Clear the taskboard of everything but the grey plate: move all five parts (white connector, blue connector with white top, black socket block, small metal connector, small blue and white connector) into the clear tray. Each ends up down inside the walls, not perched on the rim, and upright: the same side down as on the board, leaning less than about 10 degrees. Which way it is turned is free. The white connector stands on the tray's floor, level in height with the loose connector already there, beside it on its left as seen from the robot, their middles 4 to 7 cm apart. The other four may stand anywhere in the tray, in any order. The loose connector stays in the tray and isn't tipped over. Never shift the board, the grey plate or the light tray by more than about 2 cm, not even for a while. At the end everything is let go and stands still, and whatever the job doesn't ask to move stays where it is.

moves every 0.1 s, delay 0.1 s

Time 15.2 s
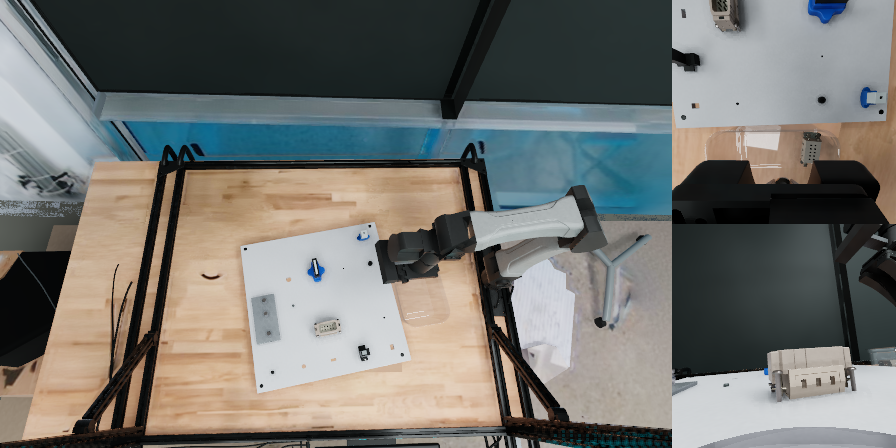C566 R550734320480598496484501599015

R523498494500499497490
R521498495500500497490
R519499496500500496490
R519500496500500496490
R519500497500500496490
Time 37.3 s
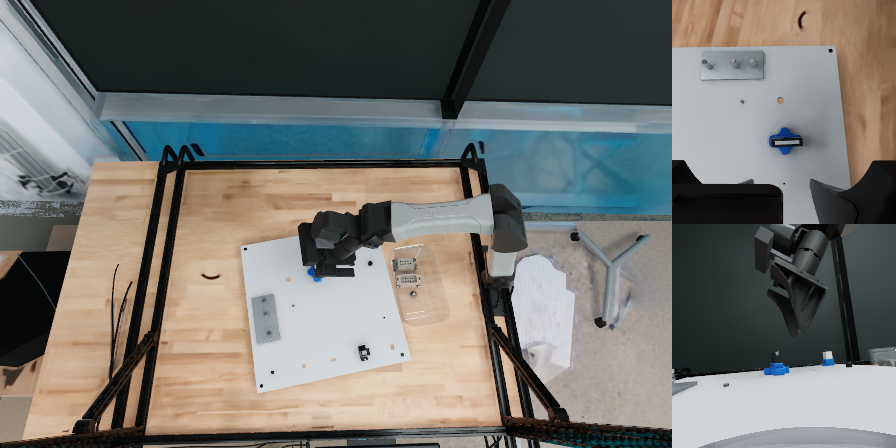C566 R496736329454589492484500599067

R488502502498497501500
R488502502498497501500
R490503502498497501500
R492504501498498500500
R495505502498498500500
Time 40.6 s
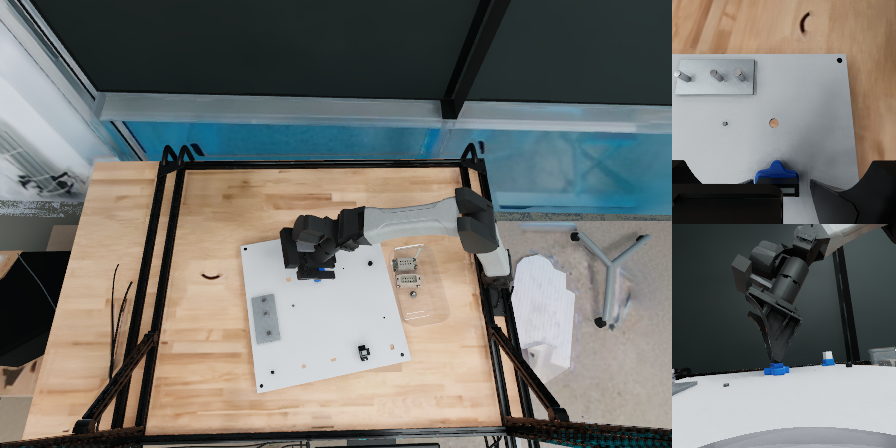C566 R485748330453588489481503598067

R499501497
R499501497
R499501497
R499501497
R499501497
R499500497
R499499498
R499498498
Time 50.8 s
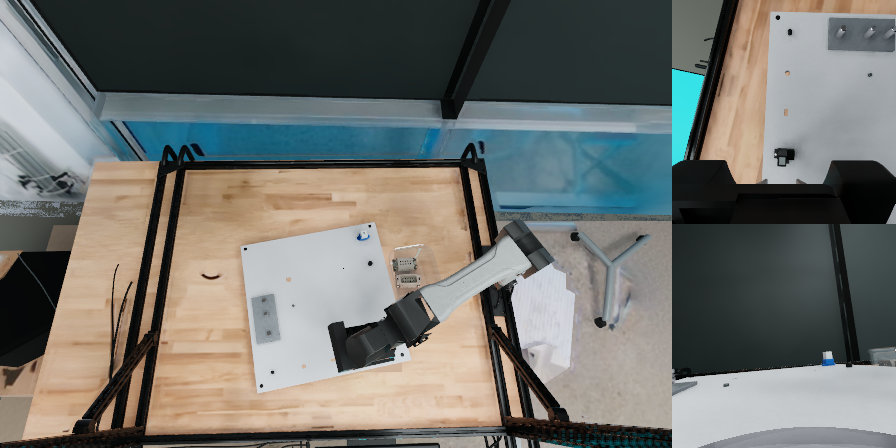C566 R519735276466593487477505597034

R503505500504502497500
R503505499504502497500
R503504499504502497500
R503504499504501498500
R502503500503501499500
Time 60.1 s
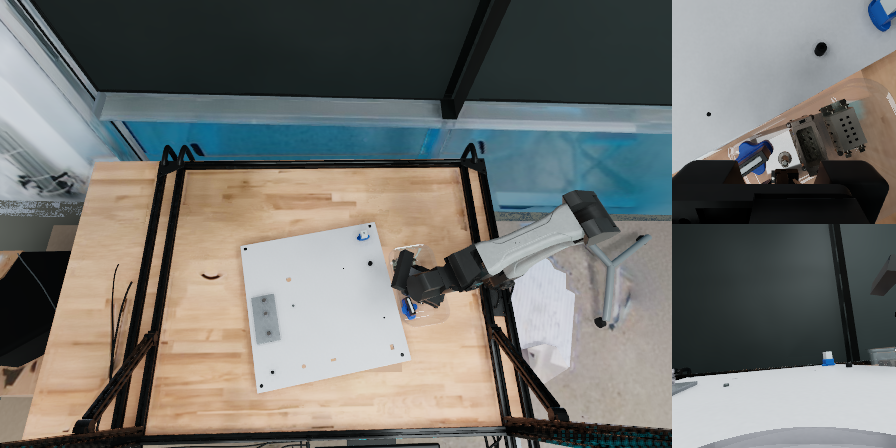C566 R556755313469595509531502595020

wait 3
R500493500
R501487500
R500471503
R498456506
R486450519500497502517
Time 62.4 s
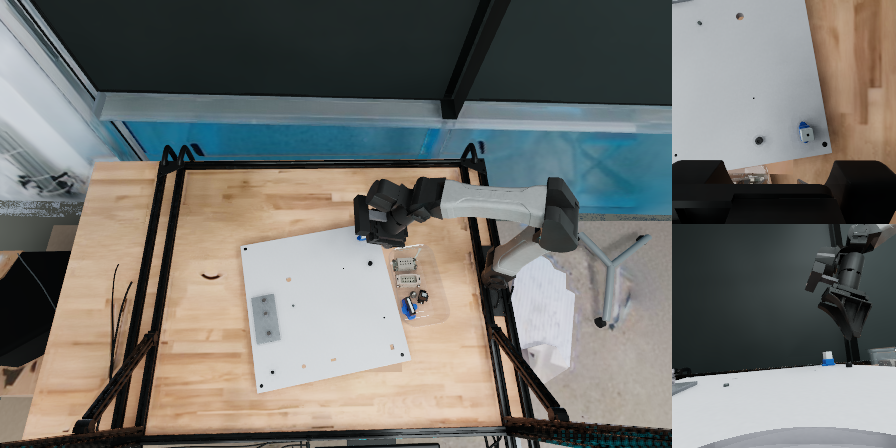C566 R530738346464593495495503600036

R483496517501491503500
R483497518501493502500
R487497518501494502500
R489498515501495501500
R490498514501495501500
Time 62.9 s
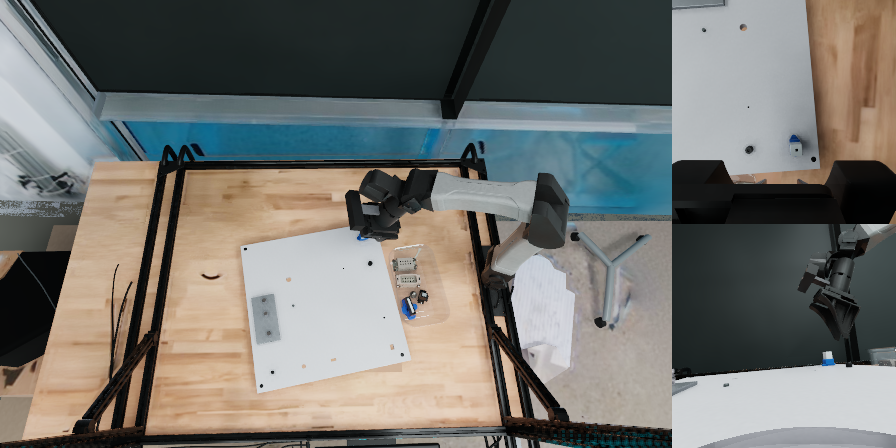C566 R526737350462592493487503599036

R490498514501496500500
R491498514500496500500
R492498512500497500500
R496499510
R499500507
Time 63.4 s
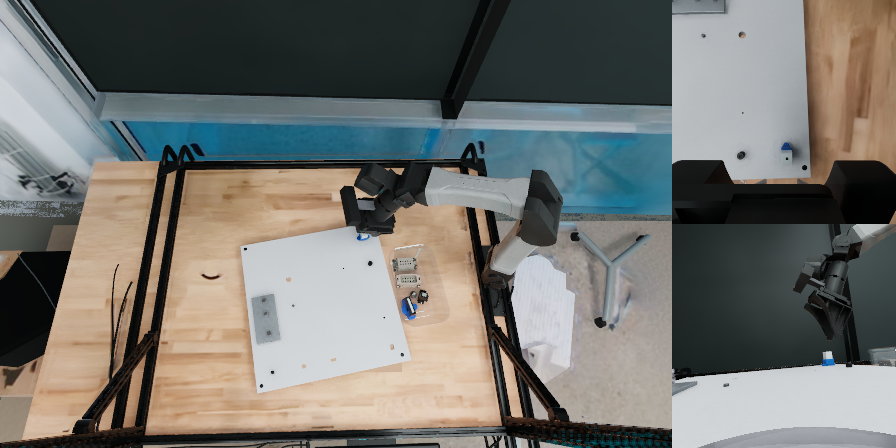C566 R523737352461592491483502599036

R500500506
R500500506
R500500506
R501500505
R502500503
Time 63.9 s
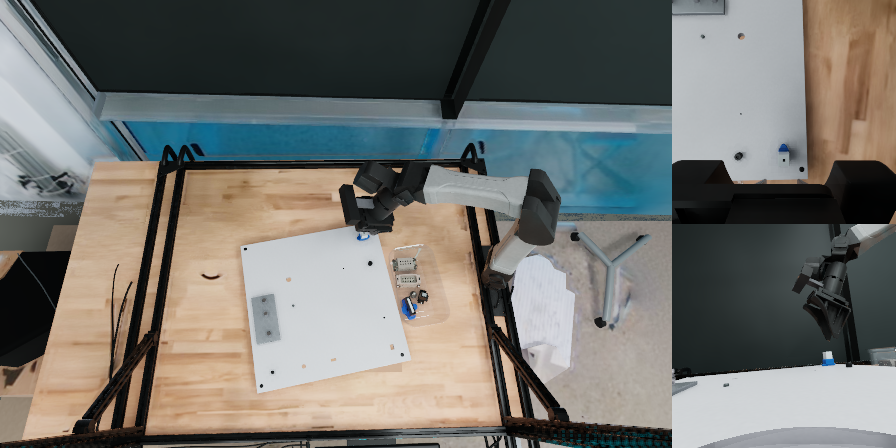C566 R522737354461592491483502598036

R502501500
hold
hold
hold
hold
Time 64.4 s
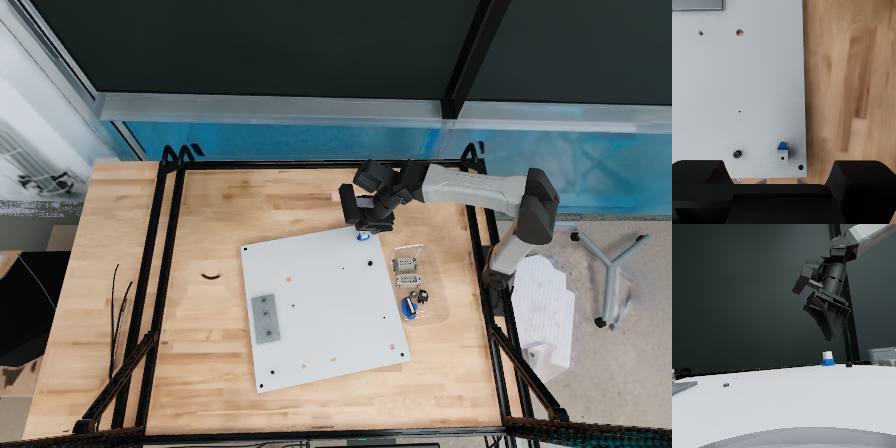C566 R523737354462592491482502598036

hold
R497504500
R495509499
R492517499
R489521498
R488522499
R490520498
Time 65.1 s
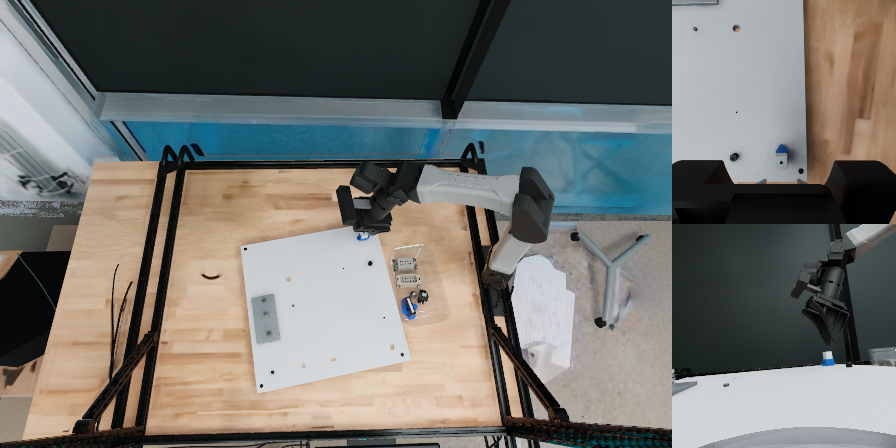C566 R521741354464593490482503598036

R491519497
R491517496
R492516496
R493516496
R493516497
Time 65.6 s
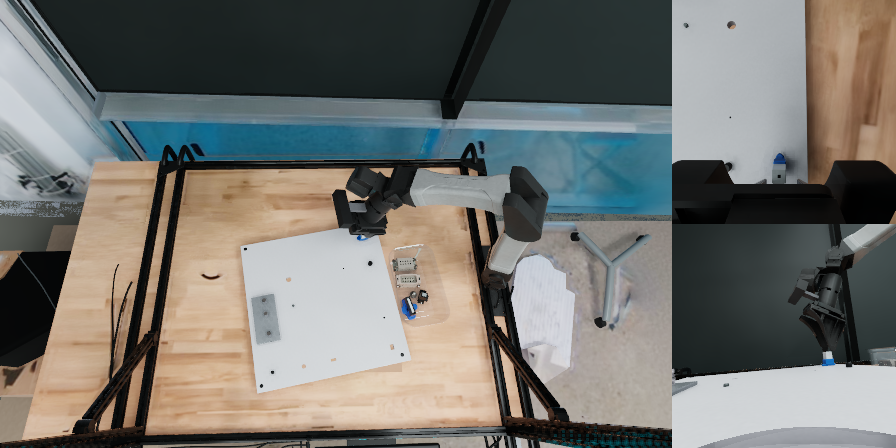C566 R519745354463592490481503598036

R494514497
R495513496
R496512496
R497511496
R498511496
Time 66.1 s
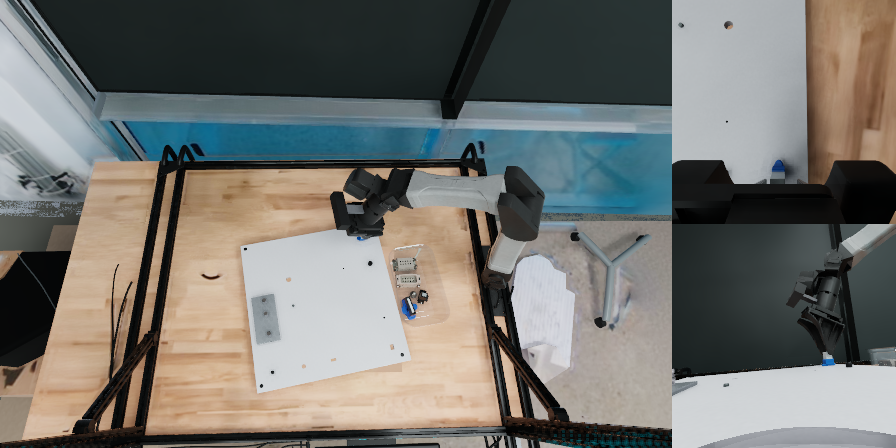C566 R518747354463592490481503598036

R499510497
R499509496
R499509496
R499509496
R500507498
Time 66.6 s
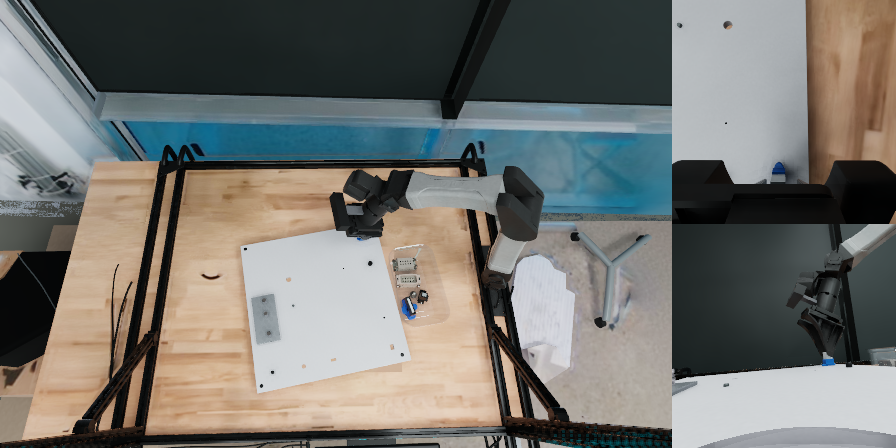C566 R518748353463592490482503598036

R499504500
R498501502
hold
hold
hold
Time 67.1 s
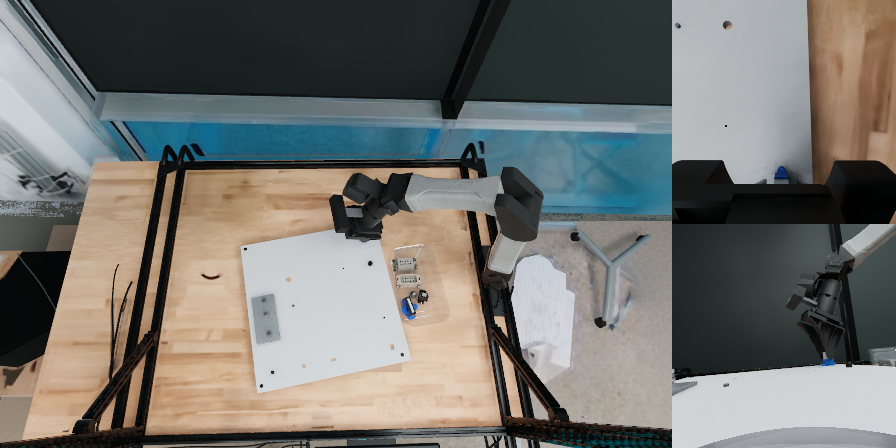C566 R517749353461592490482503598036

hold
hold
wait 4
R501500499500500499472
R501500499500500499472
R501500499500500500485
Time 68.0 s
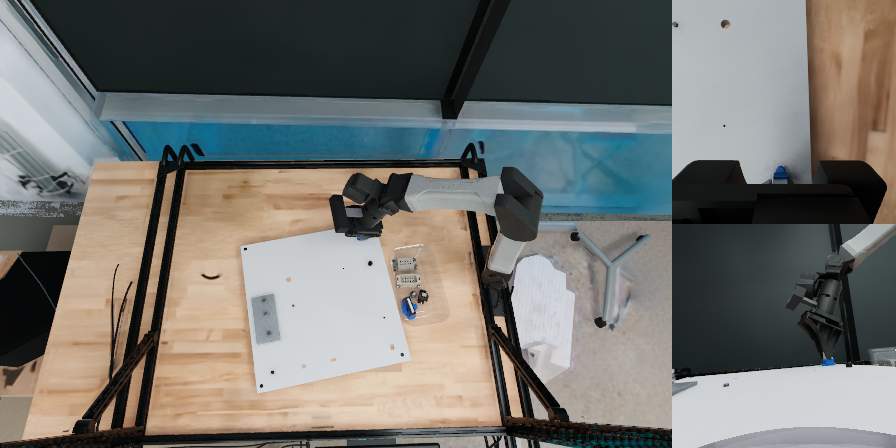C566 R517749353462592491483502598014

R501499500500500500495
R501500500500500500495
R501500500500500500495
R502495499
R503490498
R509476491
R515462484501500499490
R522456475501499500490
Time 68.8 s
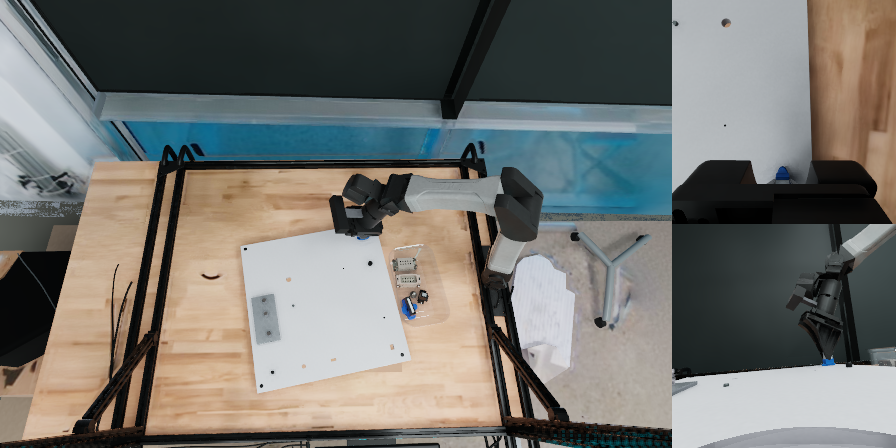C566 R519749351464593491482503598014

R524451471501498502490
R524455472501499504490
R530469469501499502490
R536483467
R539491464500499498490
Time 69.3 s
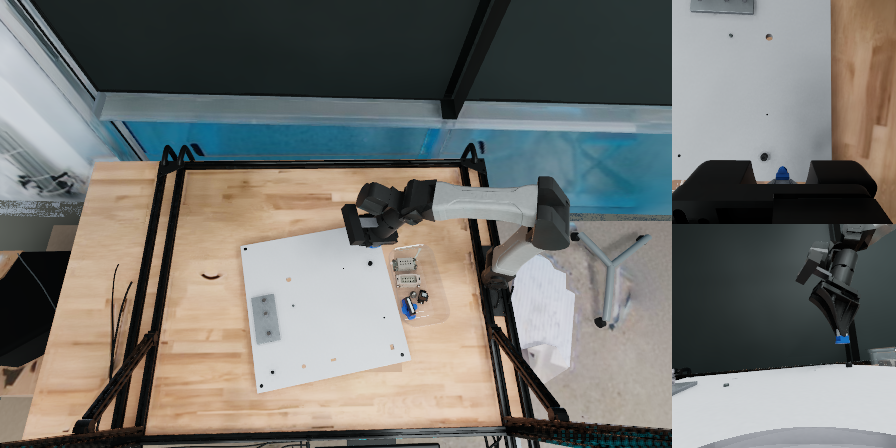C566 R527736339462592491477500597014

R529492475
R526490477
R526490476500501502490
R532491469500500502490
R526491475
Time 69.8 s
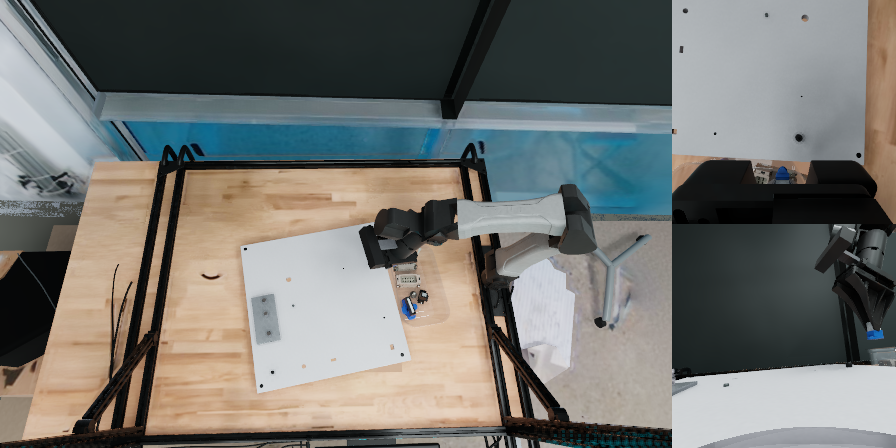C566 R537736326464593489473501596014

R525491476500501502490
R526493475500501502490
R532494469
R526493477
R525495479500503501490
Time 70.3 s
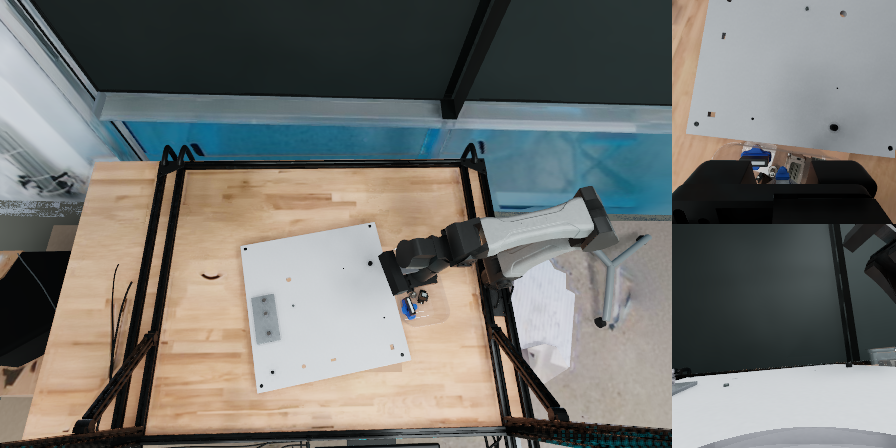C566 R547735313463592488468500595014

R526498478500503501490
R528500476
R526505479499503501490
R521511484499505502490
R514521491499505502490
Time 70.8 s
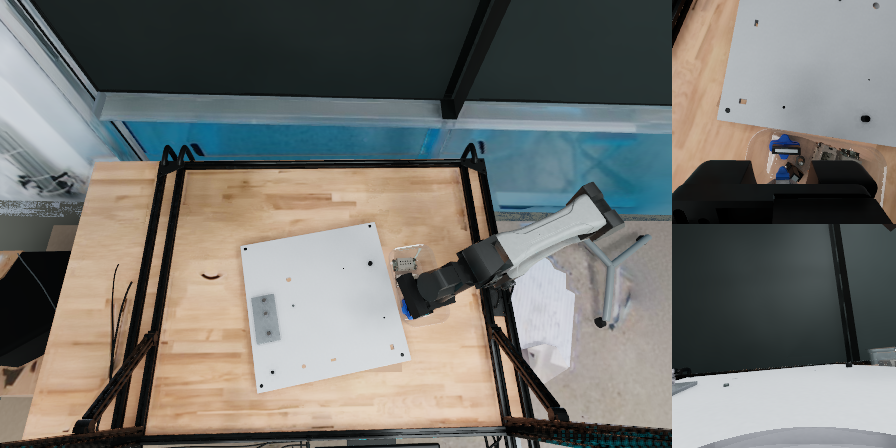C566 R556739304465593488467499594014

R504524494498505504490
R494514496497505506490
R488509494496503508490
R486507492496502509490
R488510493496501508490
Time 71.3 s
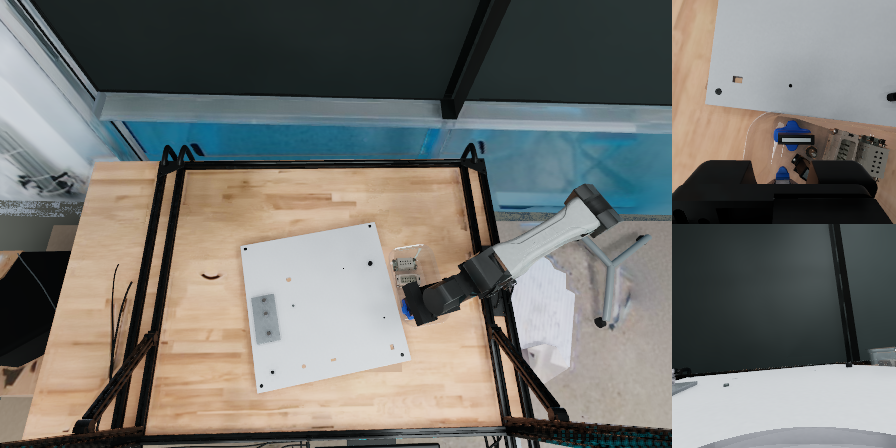C566 R560749304466594491470498595014

R490505495497501506490
R489503495497501506490
R489503495497501506490
R491506496497501504490
R493507496498501503490
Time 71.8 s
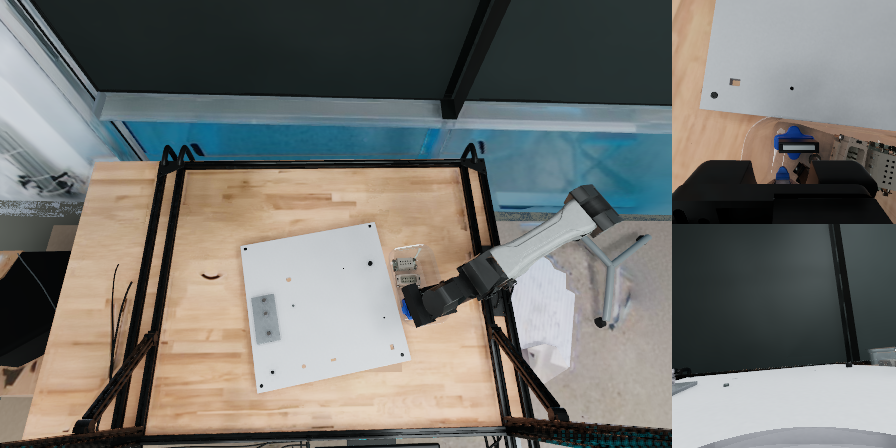C566 R559753303464593490470498595014

R492503496498500503490
R492503495496500503490
R493503494495499503490
R494503494495499502490
R495501494495499502490
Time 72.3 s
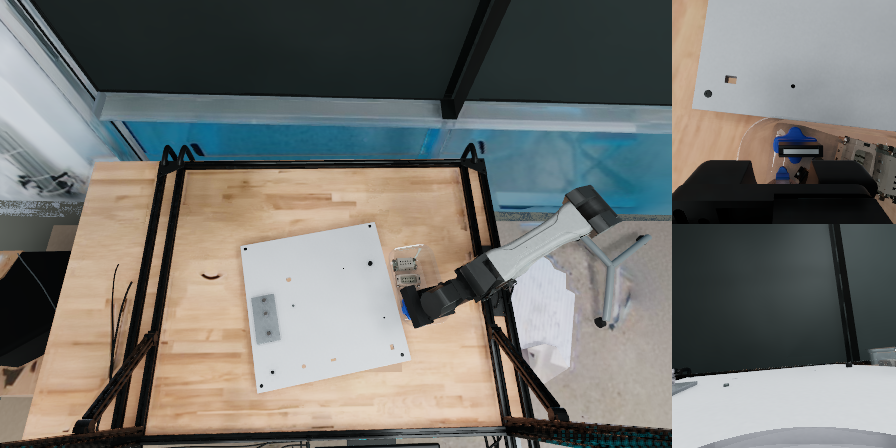C566 R559755303464593490470498595014

R495498494495499502490
R495498494496499502490
R495498495496499502490
R495498495496499502490
R495498495496499502490
R497498496497499501490
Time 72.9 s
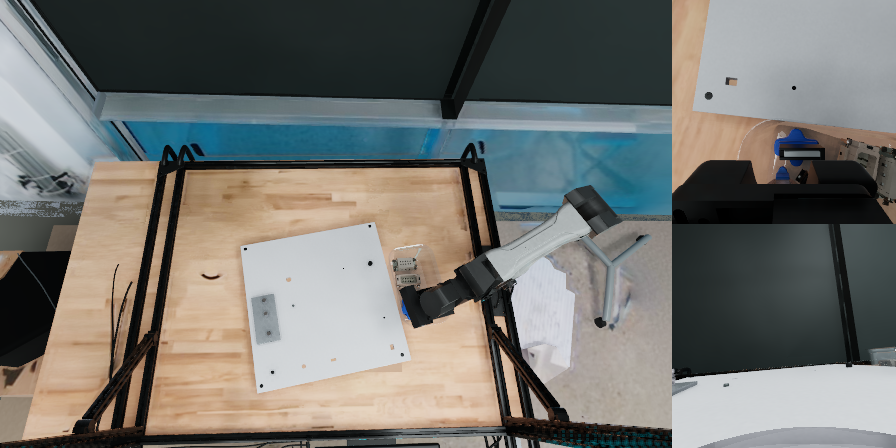C566 R558755302463592488470501595014

R498498498
hold
hold
hold
hold
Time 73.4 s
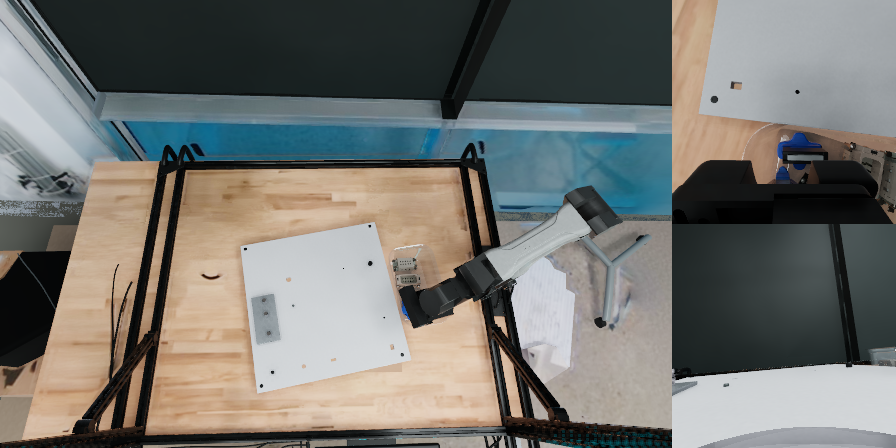C566 R558755301463592486469502595014

R500499501501500501514
R500499501501500501511
R500499501500500501510
hold
hold
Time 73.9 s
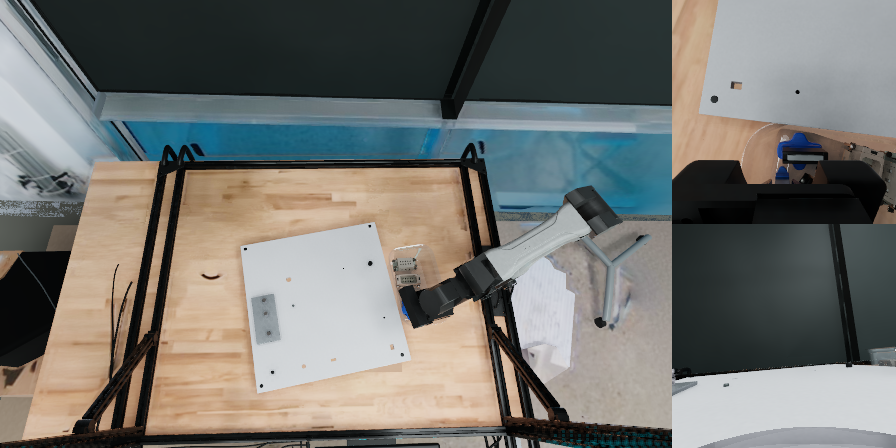C566 R558755301463592486469502595023

hold
hold
R502495501
R503489501
R506474505501501498500
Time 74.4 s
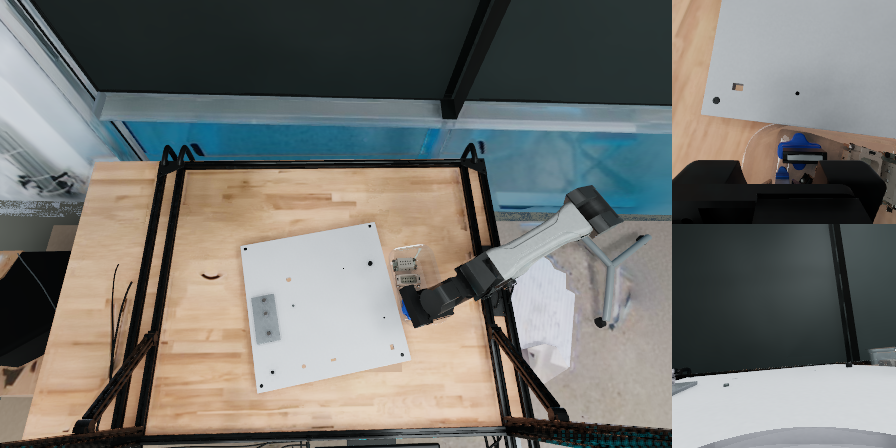C566 R557754301461591485469502595023

R509460509502502496500
R509447519503505492500
R510443528504507488500
R516448538505509482500
R523455541506508477500
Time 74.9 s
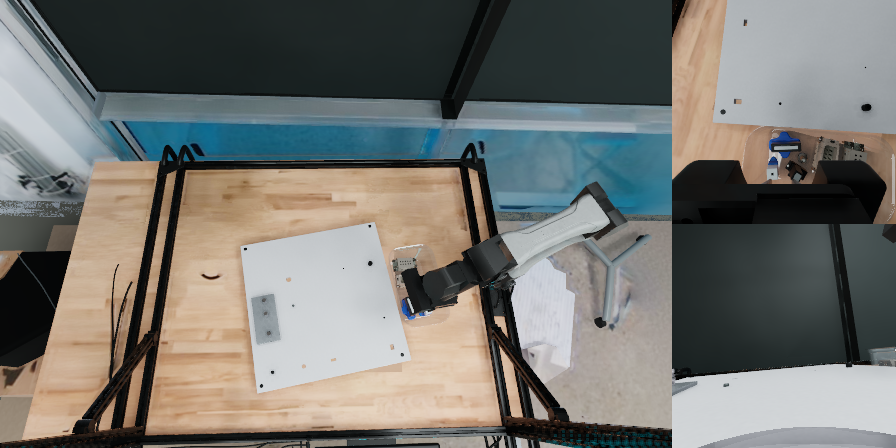C566 R555734308461591489478502598023

R526470532506505476500
R526481522505502478500
R524491511503499483500
R518495505501499488500
R512497502500499492500
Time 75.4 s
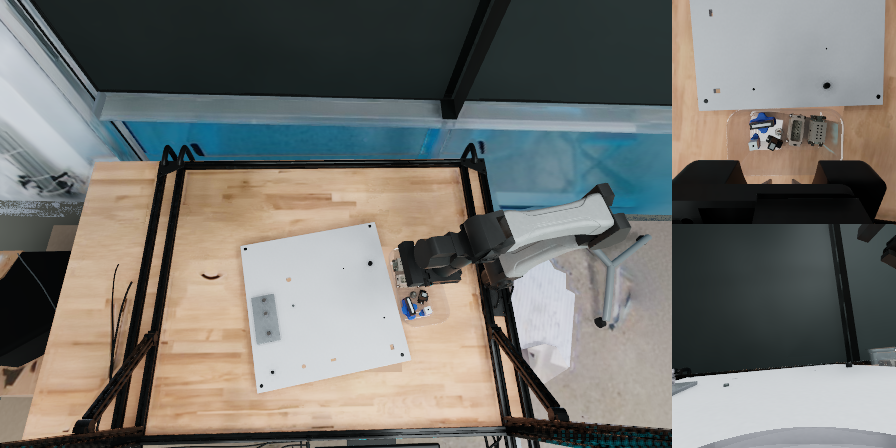C566 R559726317477597496484500599023

R507497501500500494500
R504497500500500495500
R503497500500500496500
R502497500
R502498500
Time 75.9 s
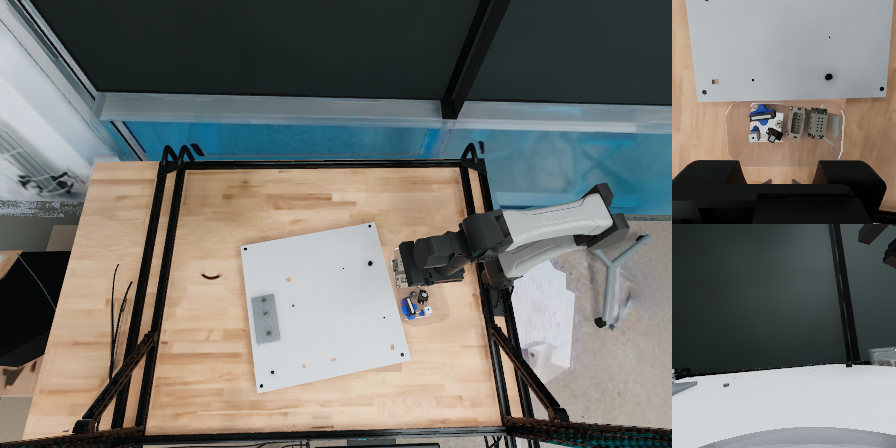C566 R561726317481598496484501599023

hold
hold
hold
hold
hold
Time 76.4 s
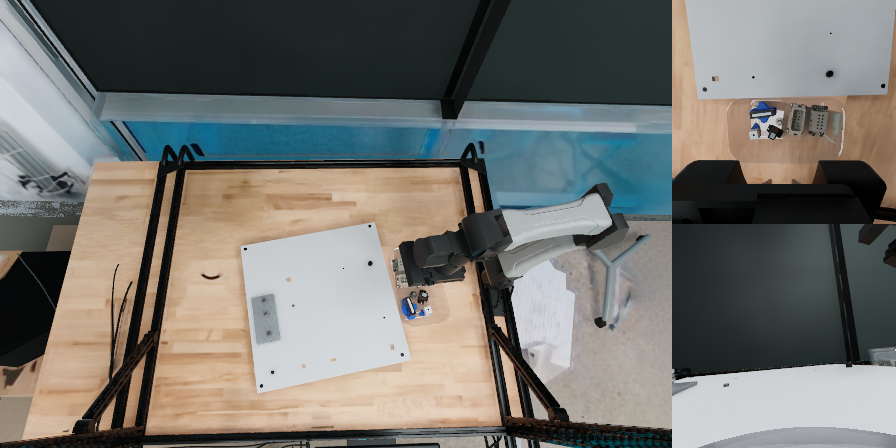C566 R562726317482598496484501599023

hold
hold
hold
hold
hold
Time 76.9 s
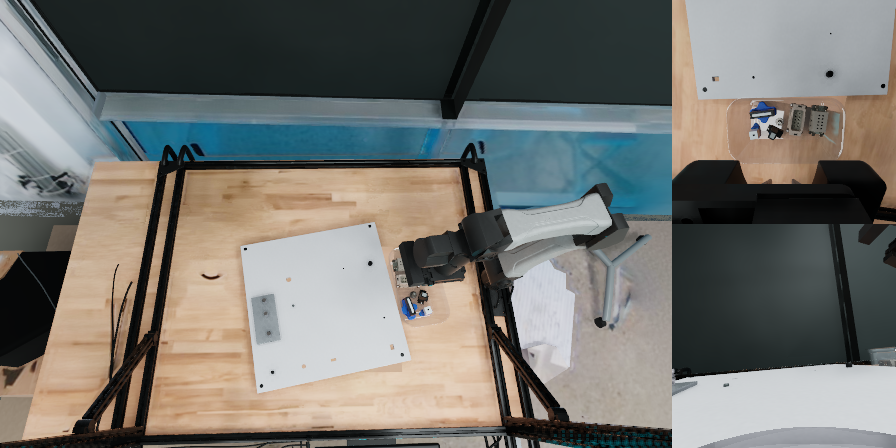C566 R562726317482598496484501599023

hold
hold
hold
hold
hold
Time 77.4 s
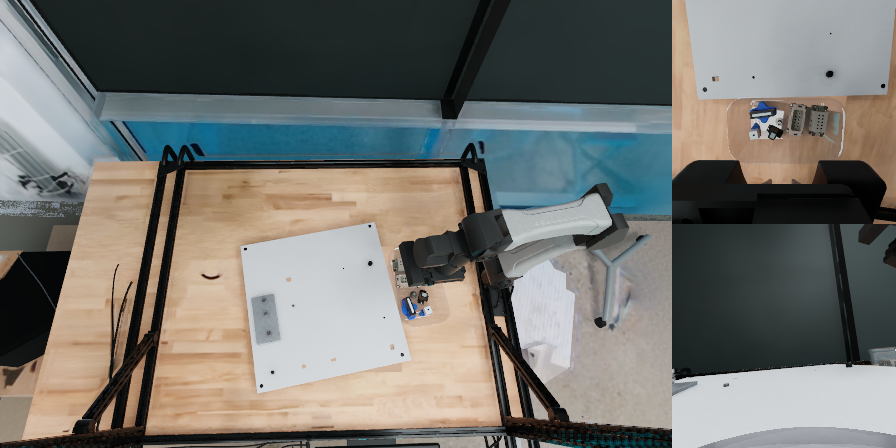C566 R562726317482598496484501599023

done
